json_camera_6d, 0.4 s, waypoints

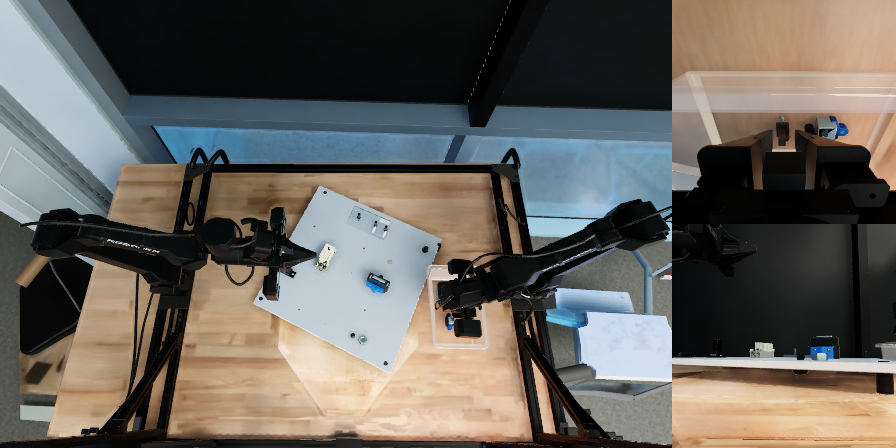R 291 205 1042, -26 40 88, -2 91 -42, 20. Camera 1056, -1 -42 -91
{"arm": {"position": [0.291, 0.205, 1.042], "rotation": [0.965, 0.127, 0.230, -0.020, 0.908, -0.418], "gripper": 0.020}}

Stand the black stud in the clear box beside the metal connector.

{"arm": {"position": [0.287, 0.171, 0.990], "rotation": [0.964, 0.126, 0.235, -0.016, 0.908, -0.419], "gripper": 0.020}}
